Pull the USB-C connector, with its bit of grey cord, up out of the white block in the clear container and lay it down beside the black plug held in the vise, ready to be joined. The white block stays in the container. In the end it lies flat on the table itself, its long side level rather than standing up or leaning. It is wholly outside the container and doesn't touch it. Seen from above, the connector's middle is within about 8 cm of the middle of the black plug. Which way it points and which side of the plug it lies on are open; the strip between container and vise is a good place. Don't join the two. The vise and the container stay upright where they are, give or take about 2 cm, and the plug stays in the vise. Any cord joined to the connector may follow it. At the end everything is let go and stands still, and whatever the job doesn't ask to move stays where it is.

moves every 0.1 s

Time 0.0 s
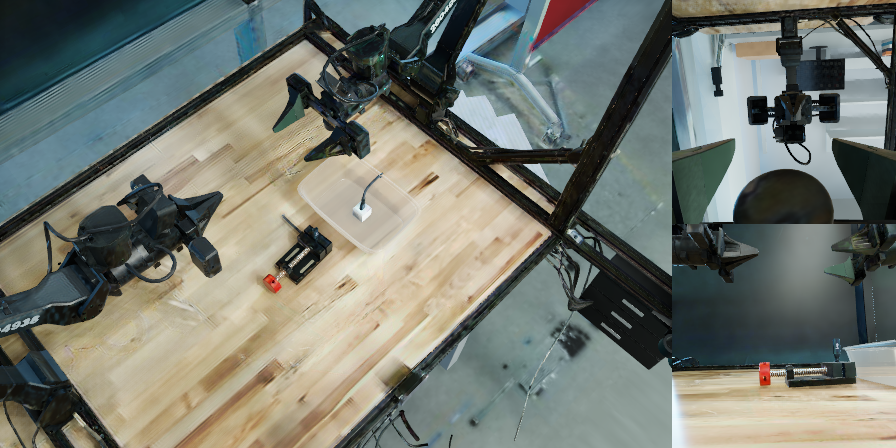C559 R480721419425512435565494424080

R511506497500510494492
R522513494501520489492
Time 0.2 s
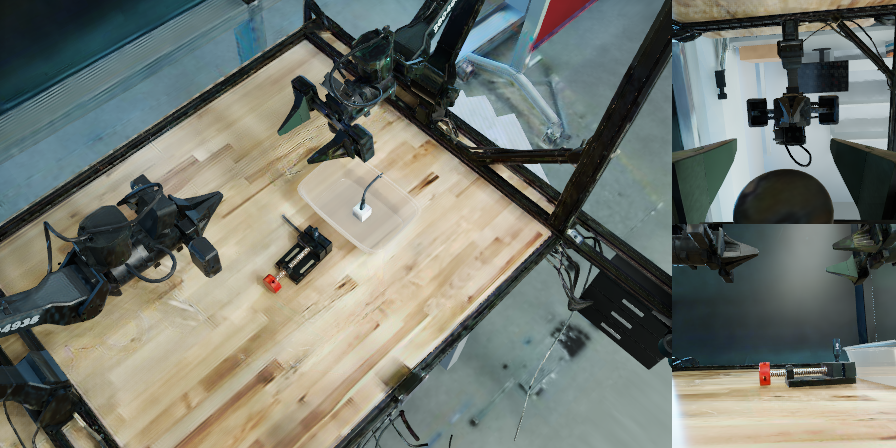C559 R483722417421515441558492419075

R529519491501525486488
R528521492501526486492
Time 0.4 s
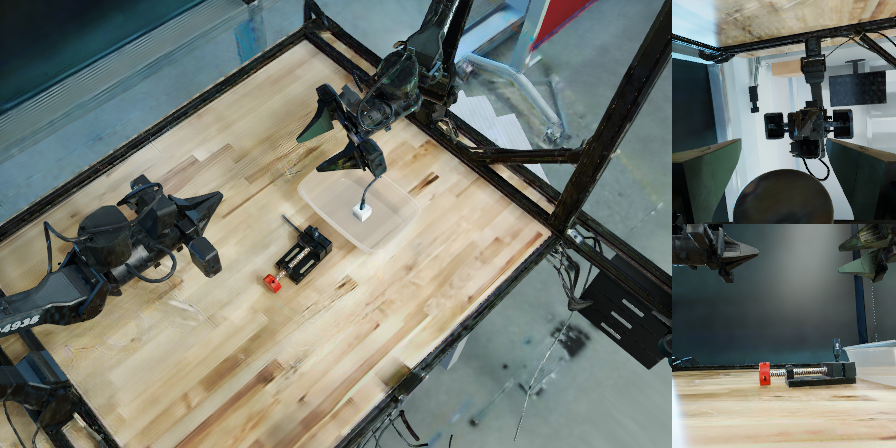C559 R487725416415522453546490412070

R530524490501525487487
R530526491502525487491
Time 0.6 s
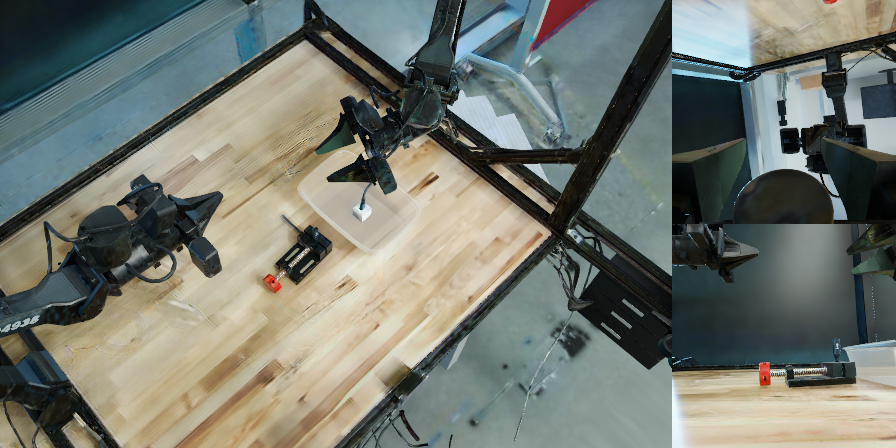C559 R495730413409532472525487404060

R529529492502525487487
R529529493501525487492
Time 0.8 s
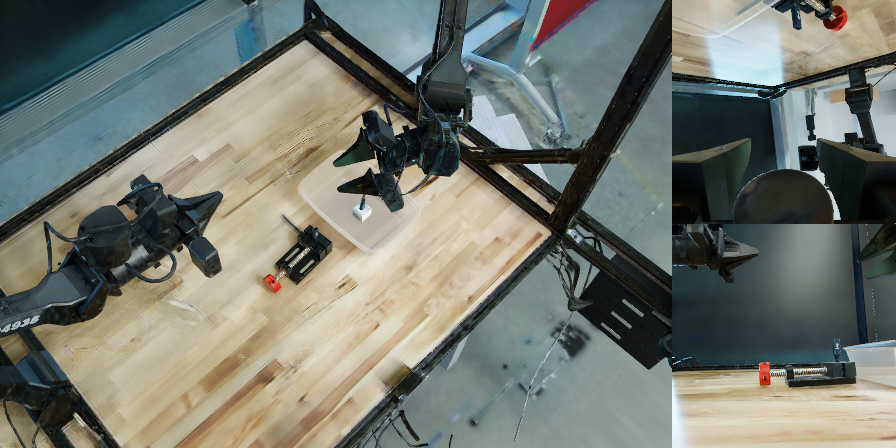C559 R501737412409541489506487401052

R528532496501524487487
R526532497500525487491
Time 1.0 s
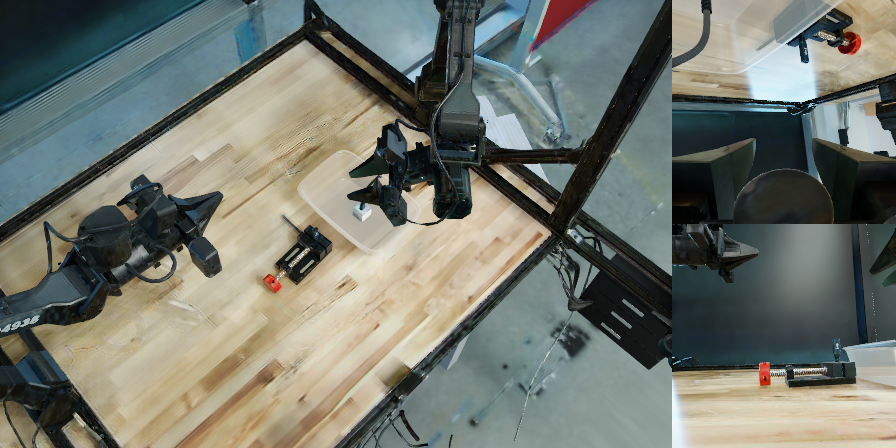C559 R506743412413548505487488402045

R524534501501524486487
R523534505501525486492
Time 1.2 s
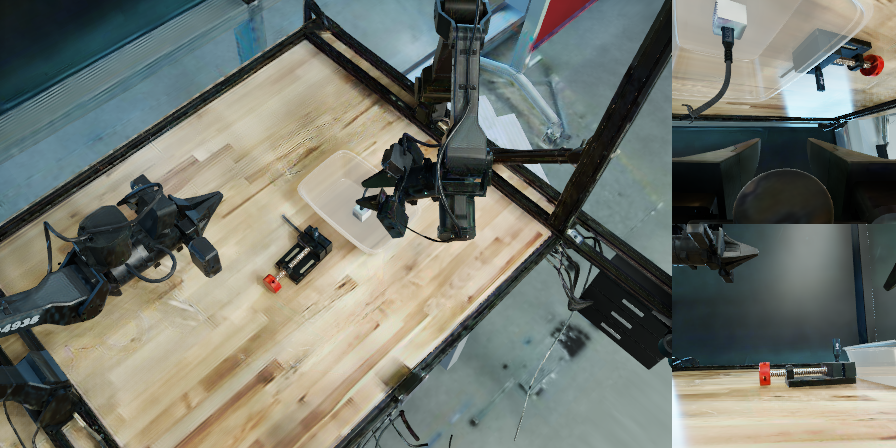C559 R510748412418554517473489404039

R520535511501524486495
R518535516501524487500
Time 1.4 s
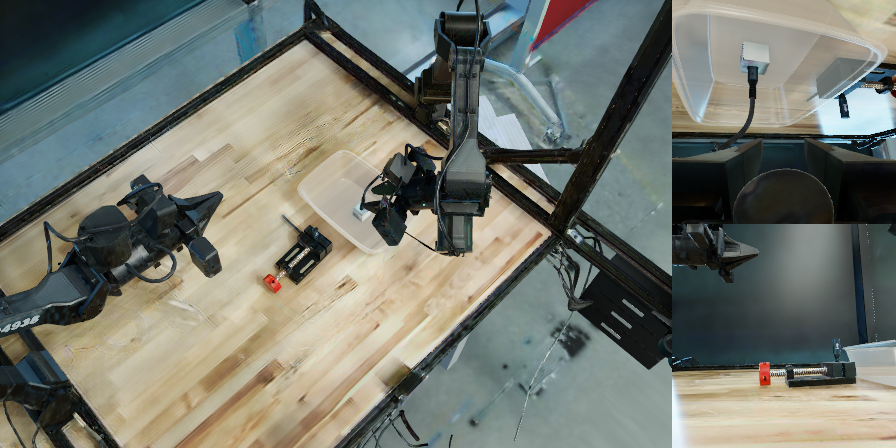C559 R515757415430563534452494412034

R512531520501522488500
R509528522502520488500
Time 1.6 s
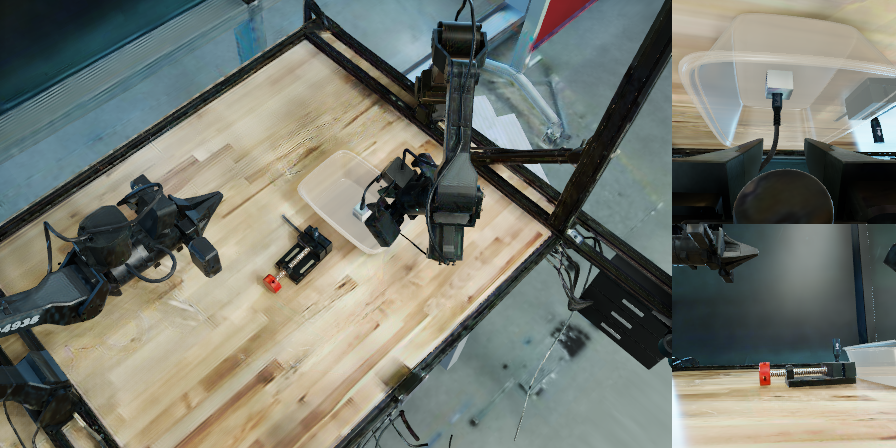C559 R517763419441568544439499421034

R505515514501512493500
R502505504500504498500
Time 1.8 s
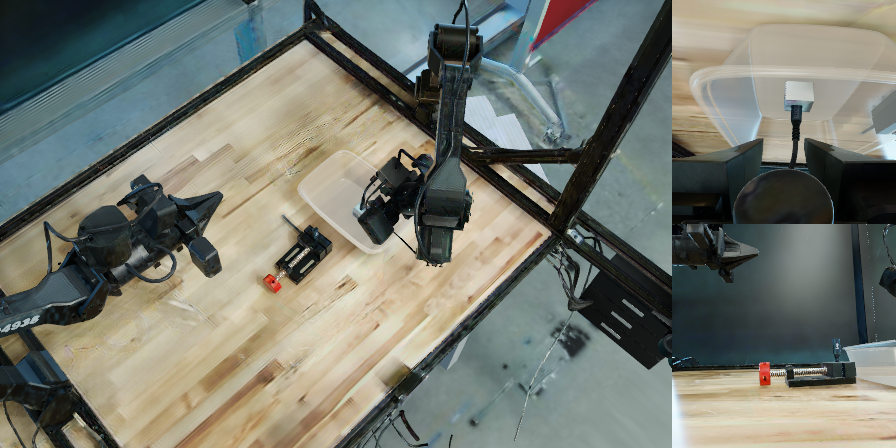C559 R518765421448570549433503426034

hold
hold
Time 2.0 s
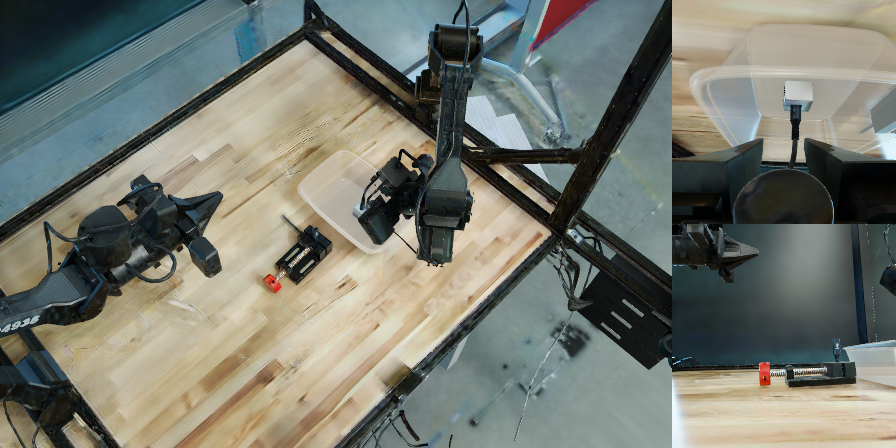C559 R518765421448570549434502425034

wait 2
R493509503
R487516505
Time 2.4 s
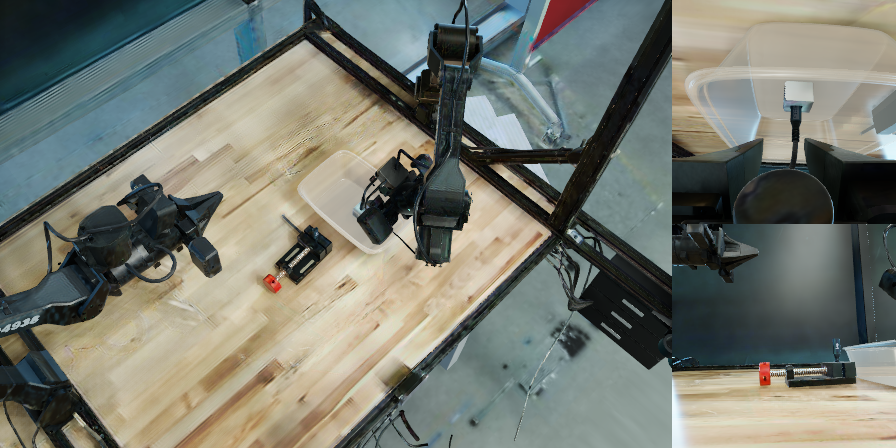C559 R516767422448570549433502425034

R485518507501500500495
R487518508500500500495
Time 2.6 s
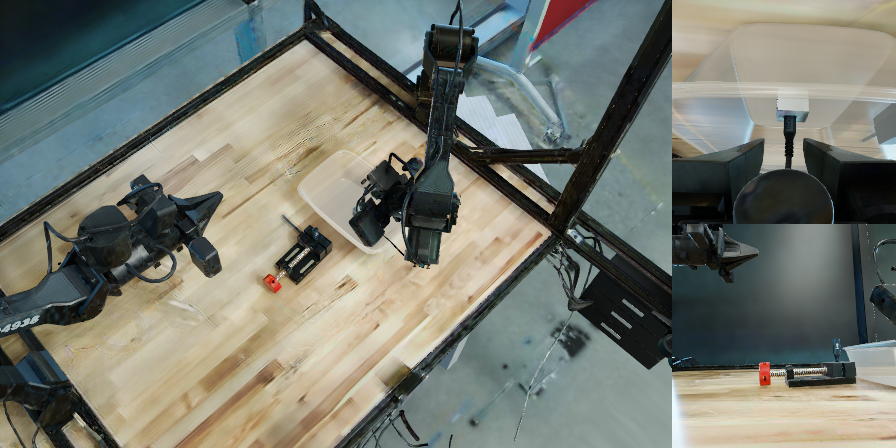C559 R513771423448570548433502425031

R490513508501500500493
R493510506500500500495
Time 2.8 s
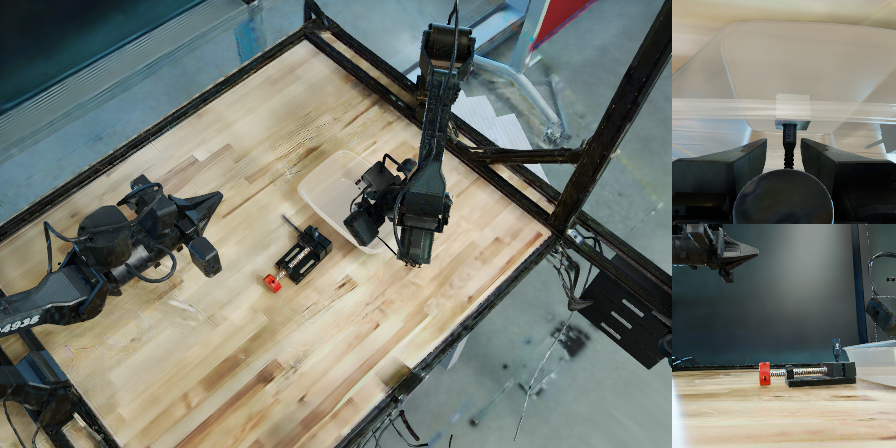C559 R511773425448570549433502425027

R497504503500500500472
R499502502500500500474
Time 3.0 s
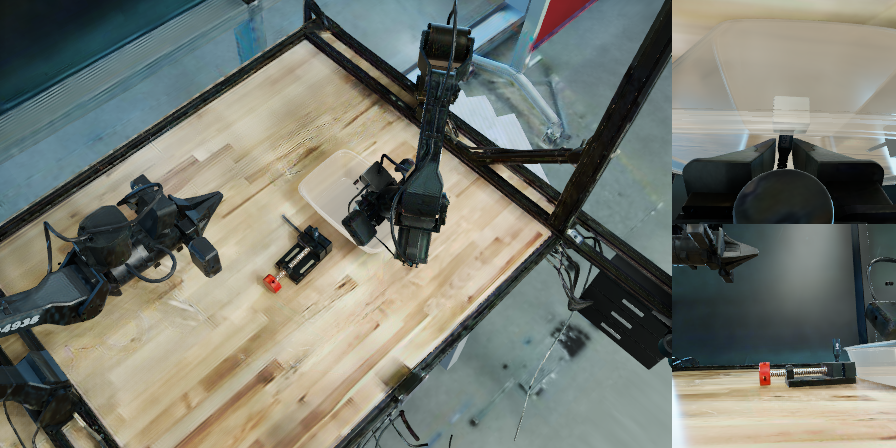C559 R511774425448570549433502425014

R500500500500500500487
R500500500500500500490
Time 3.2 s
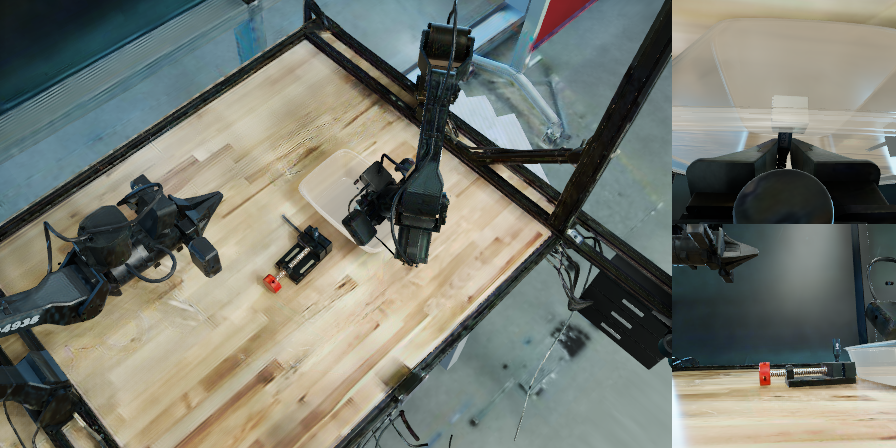C559 R511774425448570549433502425011

R500500500500500500490
R500500500500500500490
R500495500
R500491501
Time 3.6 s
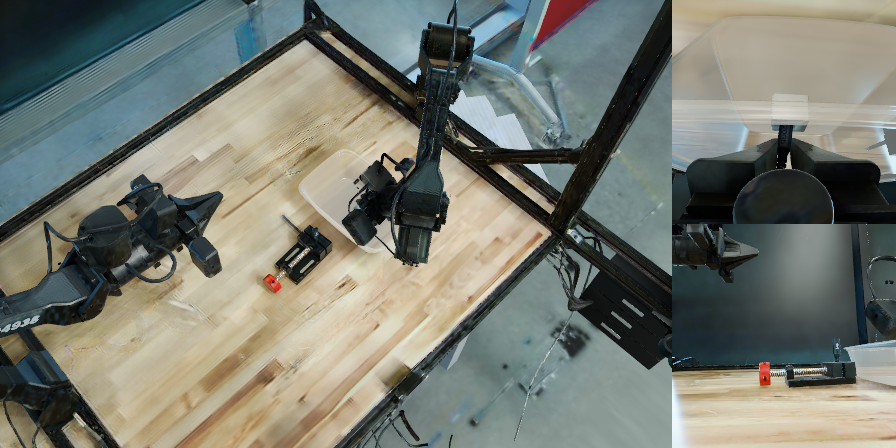C559 R511774425448570548433502425011

R500484500
R500480500
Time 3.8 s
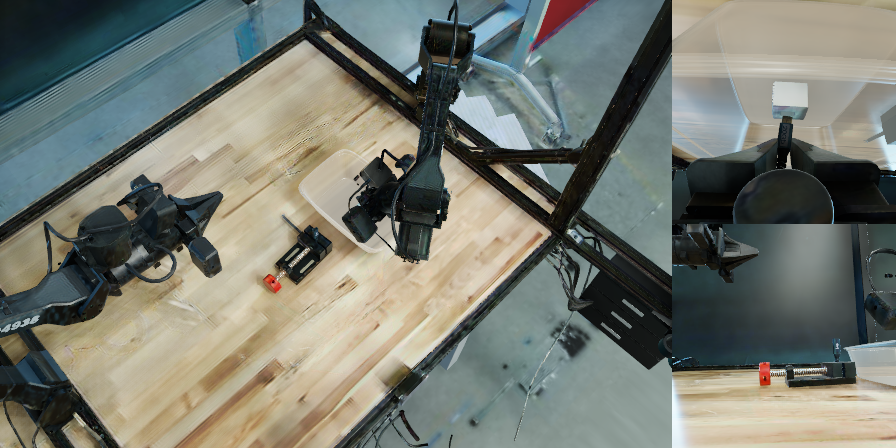C559 R511771425448570548433502425011

R499477499496500495490
R497477499493499491490
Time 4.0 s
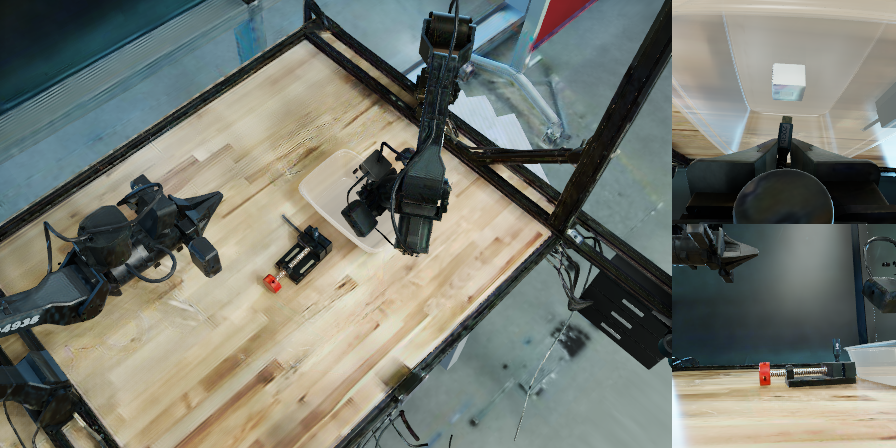C559 R510765425451574546434502425011

R495480498490499488490
R494485497490499487490
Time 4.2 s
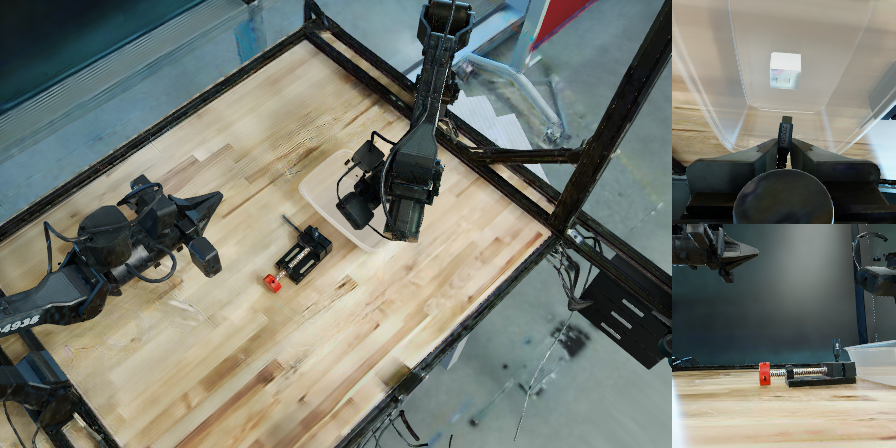C559 R509761424457581541434503425011

R496491498493500491490
R499497499498499497490
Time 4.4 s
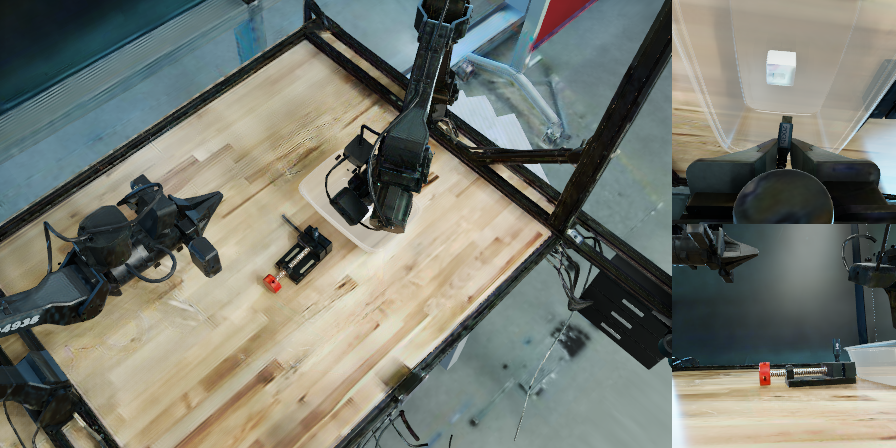C559 R509760424462585537435504424011

hold
hold
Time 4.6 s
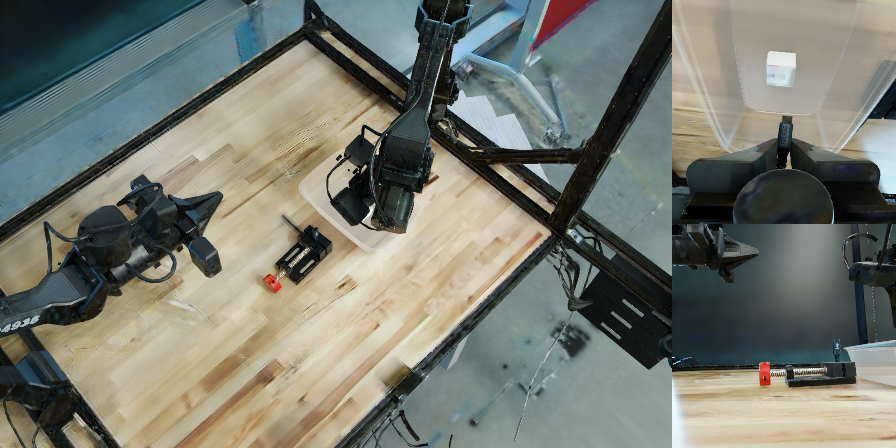C559 R509760424461584537435504424011

hold
hold
R487497495494500493490
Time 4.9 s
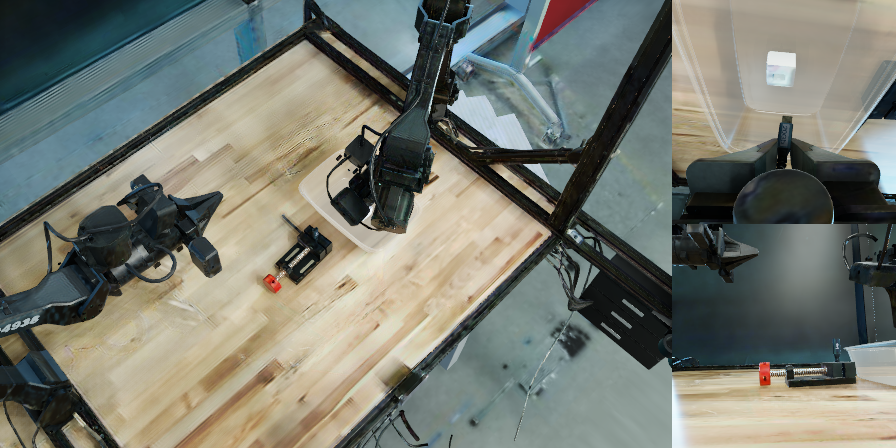C559 R508760424462585537435504424011

R474494490489500486490
R463494488485499481490
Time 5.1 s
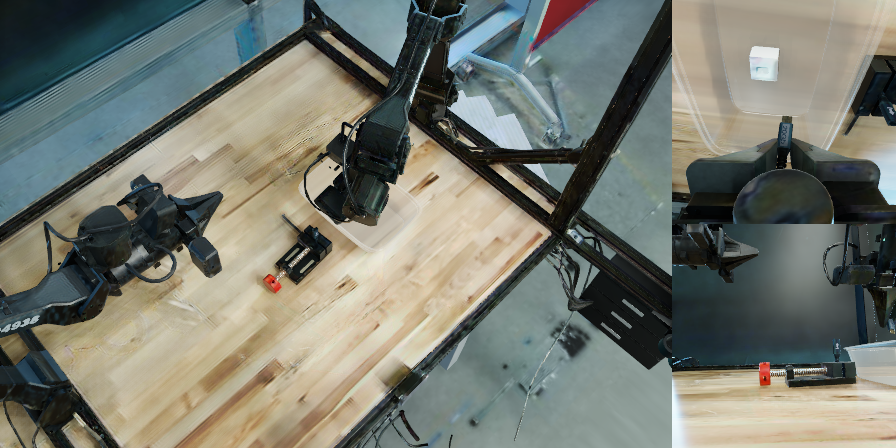C559 R502759421473592529435504424011

R461497489484499480490
R461503491484499479490
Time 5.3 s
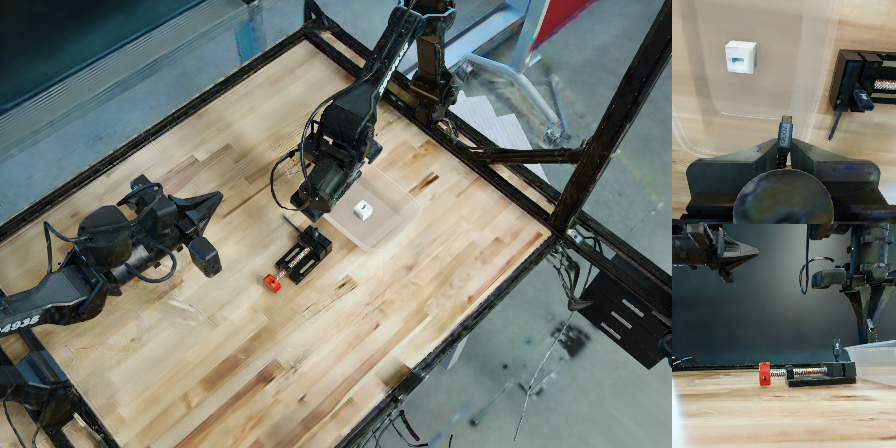C559 R494759420487597518436506424011

R462506492483499479490
R465512491483499479490
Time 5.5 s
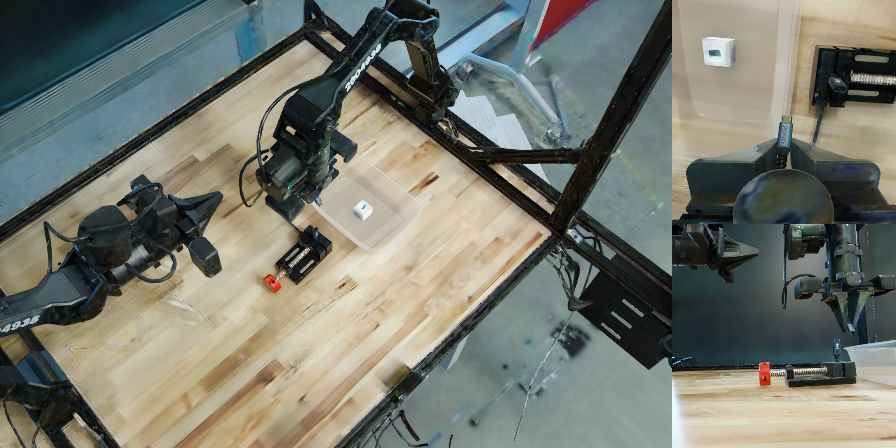C559 R487760418501600506436506423011

R468515492483499478491
R473521493483499478490
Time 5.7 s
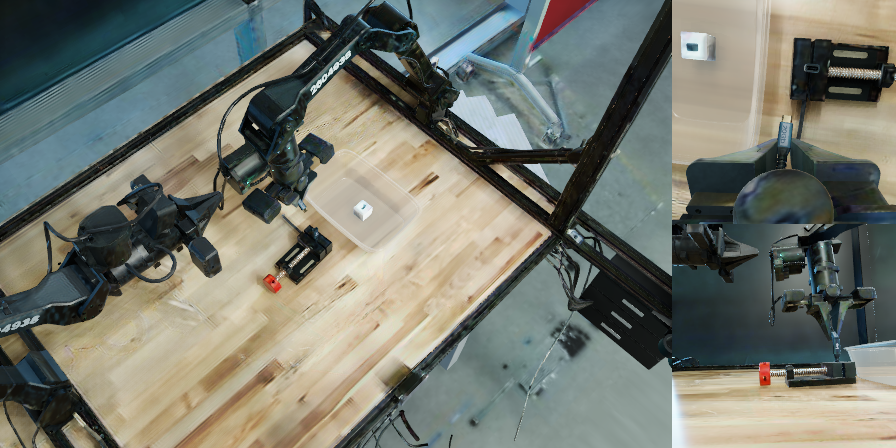C559 R480764417517598495437506423010

R476523493483499479491
R482527492486499482491
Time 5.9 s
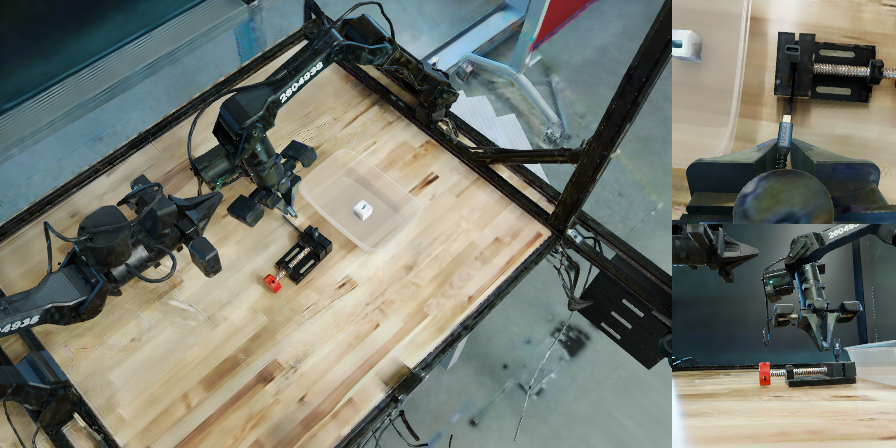C559 R477768416528595486438507422010

R487529492488499485491
R495526491493499492491
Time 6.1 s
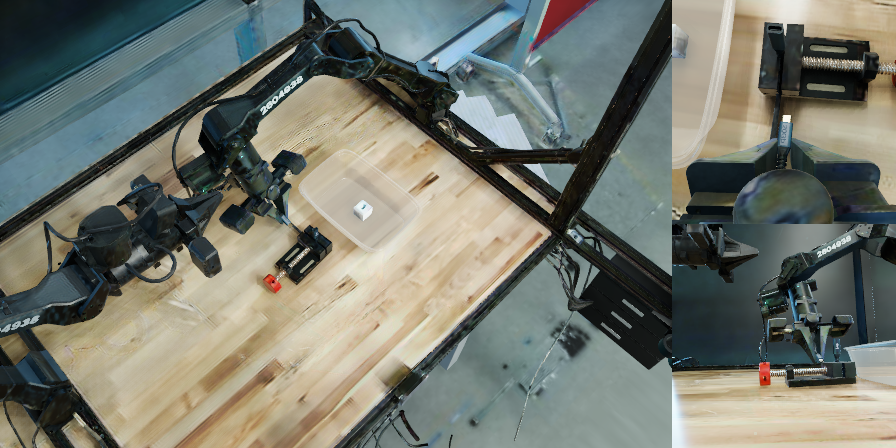C559 R474774414538590478439507421010

R498521493498500498491
R500515495
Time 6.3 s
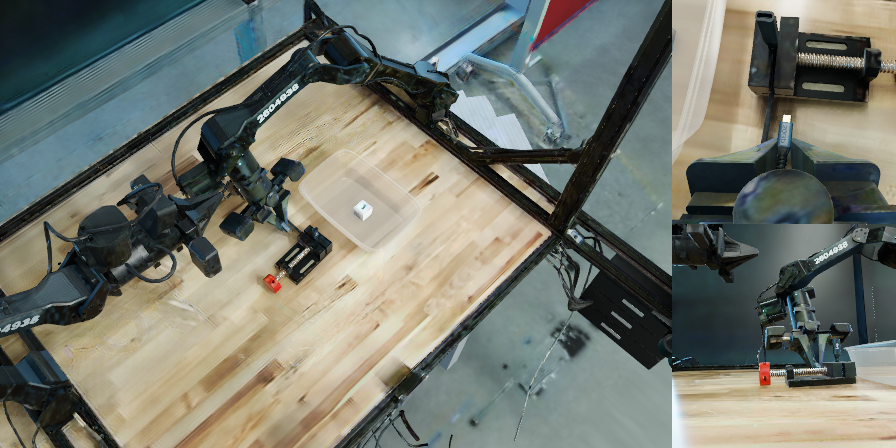C559 R474779412539589476439506421010

R501512496
R501506498
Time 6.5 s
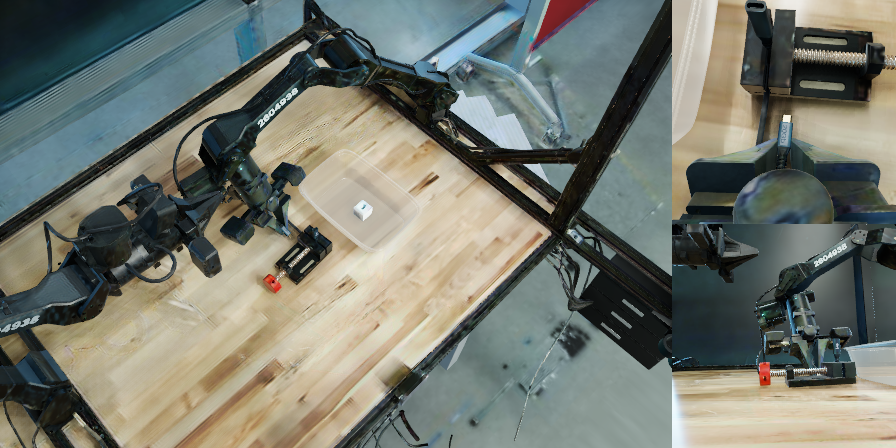C559 R474781412539589476439506421010

R500502499
hold
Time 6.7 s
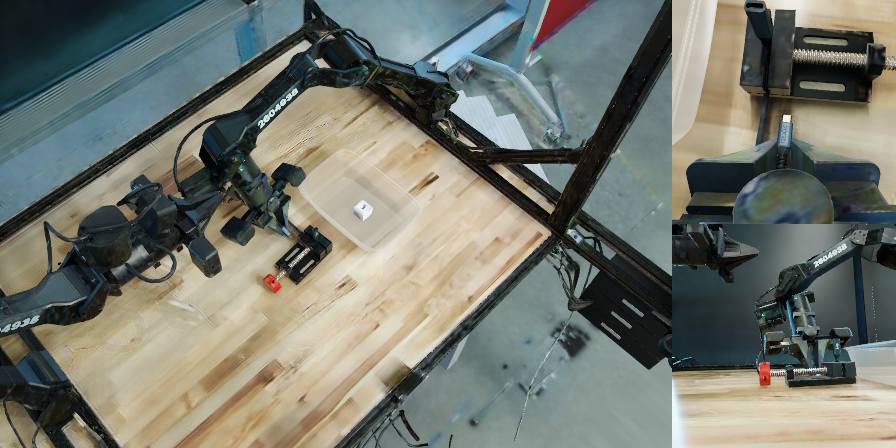C559 R474781412540589476439506421010

hold
R500501500500500500514
R500501500500500500511
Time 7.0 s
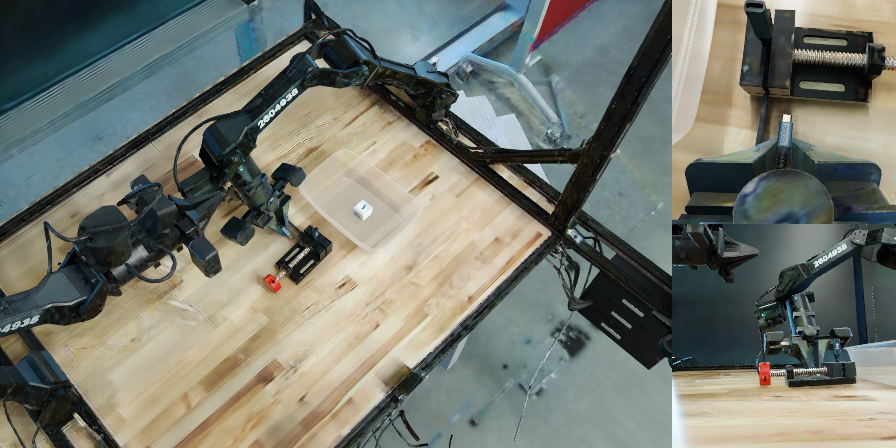C559 R474781412540589476439506421016

R500500499499500500508
hold
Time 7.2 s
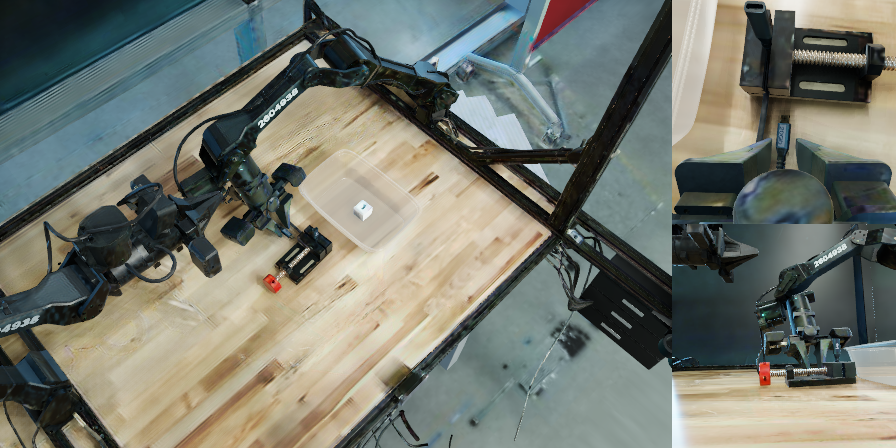C559 R474781412540589476439506421020

hold
hold
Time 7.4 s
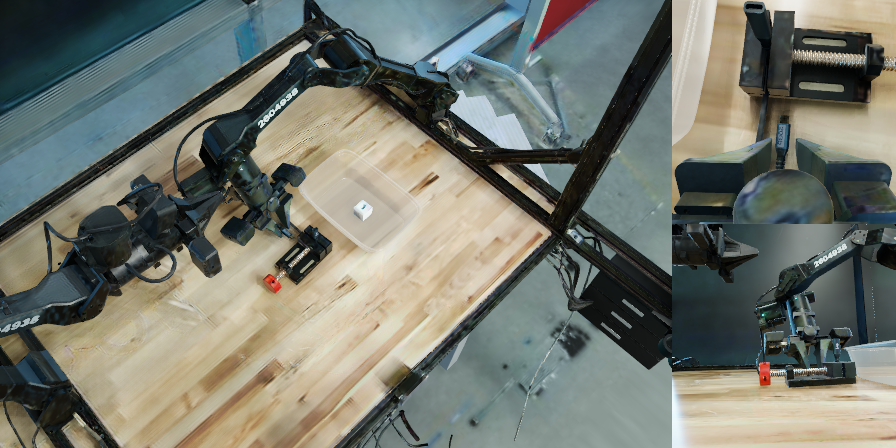C559 R474781412540589476439506421020

R499494503
R497486504
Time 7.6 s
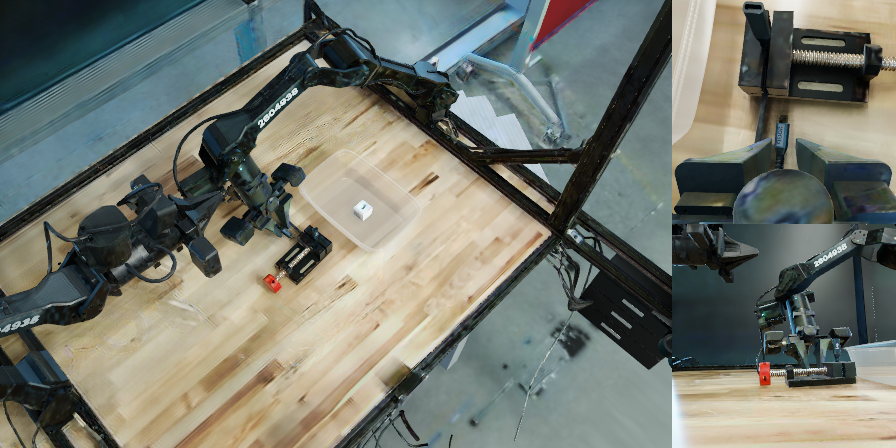C559 R474781412539589476439506421020

R490473513
R484464522
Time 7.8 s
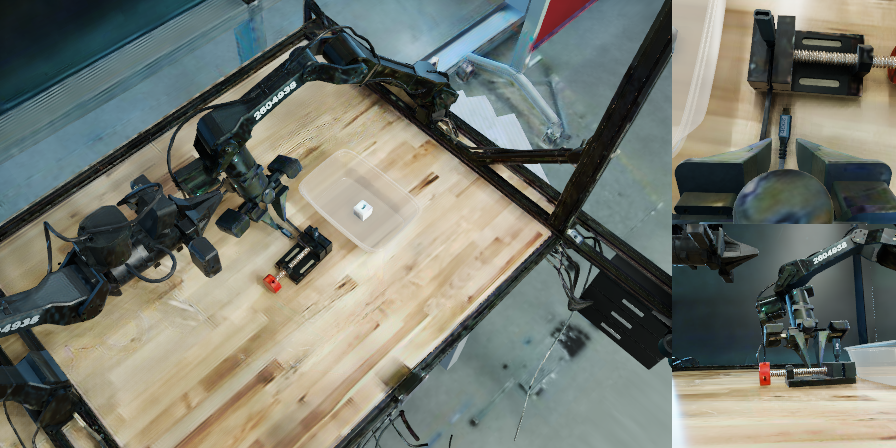C559 R471774415540589476438506421020

R489476516
R496491505
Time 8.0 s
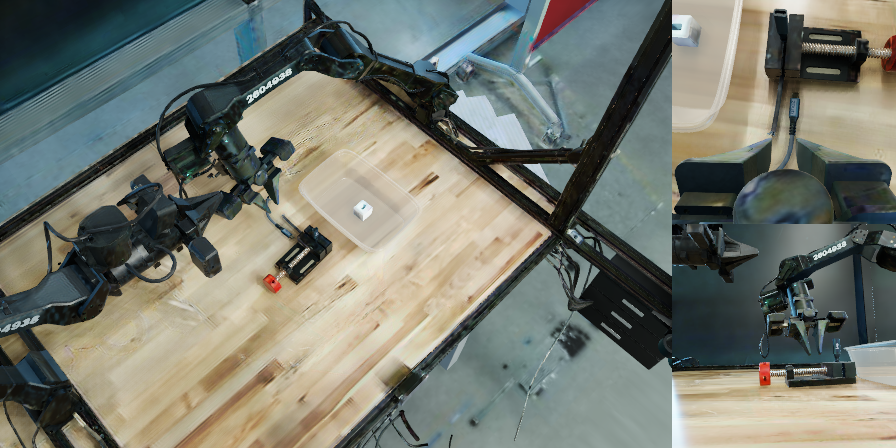C559 R469770418540588476439506421020

hold
hold
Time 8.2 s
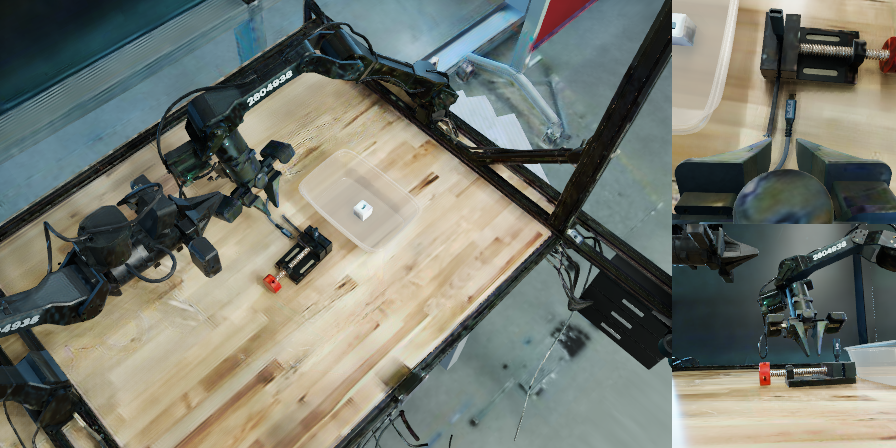C559 R469770417539589476439505421020

hold
hold
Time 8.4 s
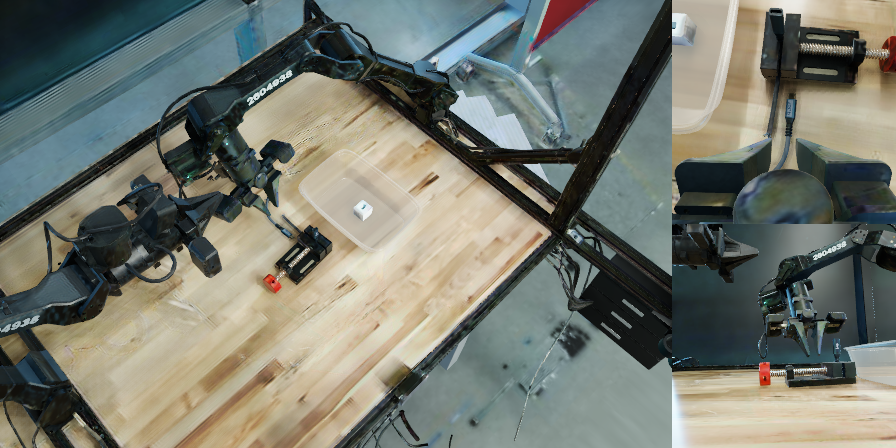C559 R469770417539589476439505421020

hold
hold
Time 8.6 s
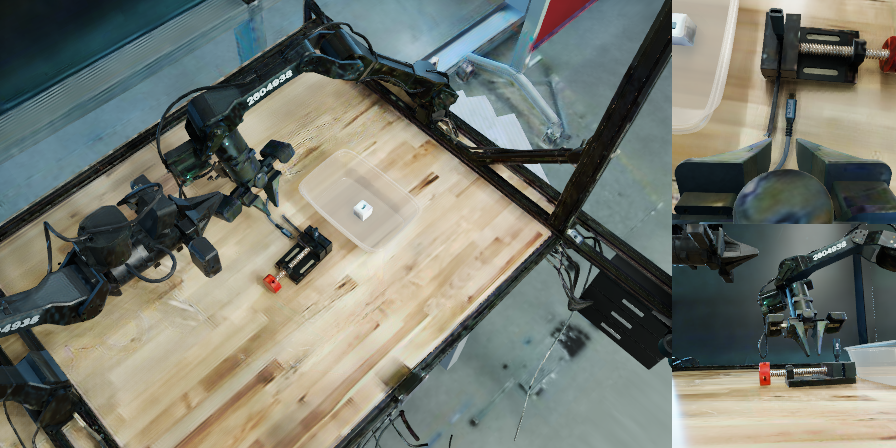C559 R469770417539589476439505421020

hold
hold
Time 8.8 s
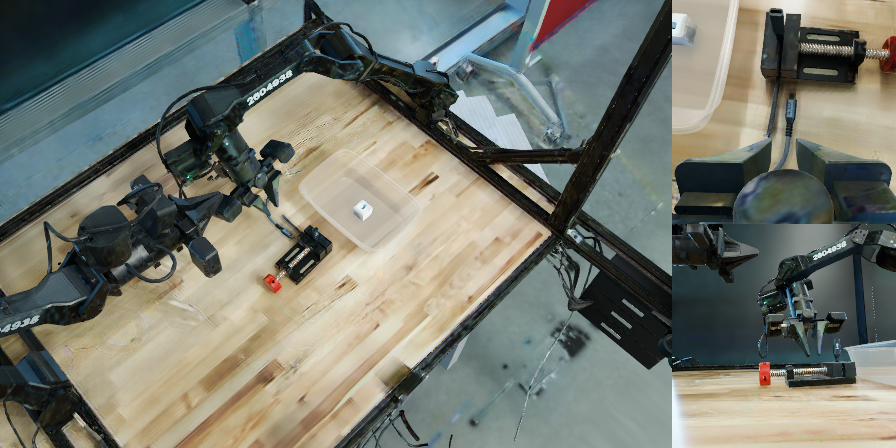C559 R469770417539589476439505421020

hold
hold
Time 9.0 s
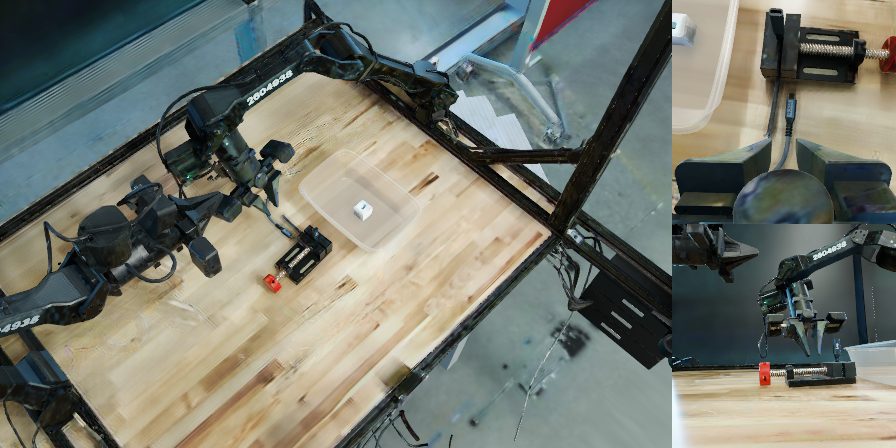C559 R469770417539589476439505421020

hold
hold
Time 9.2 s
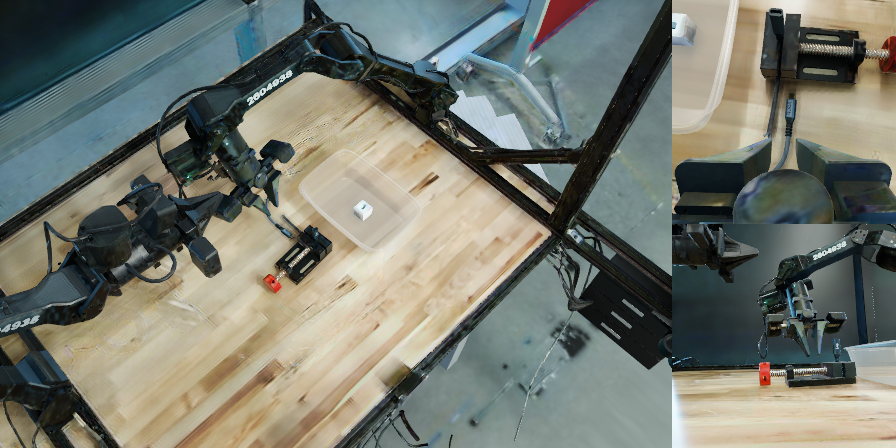C559 R469770417539589476439505421020

hold
hold
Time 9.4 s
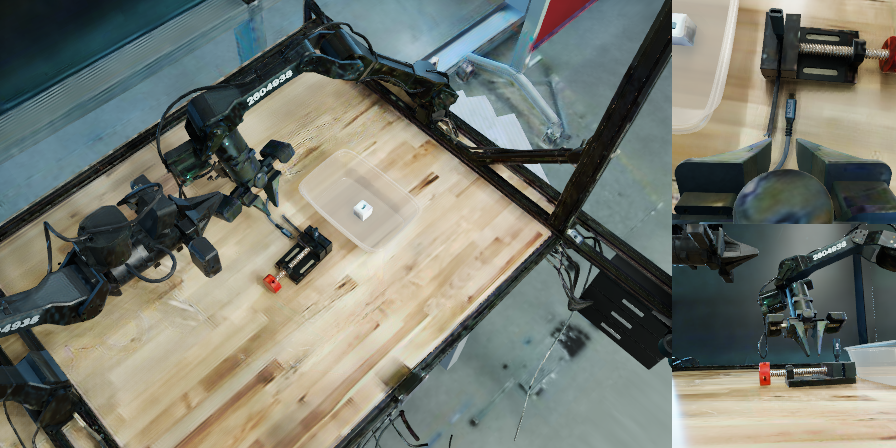C559 R469770417539589476439505421020

done
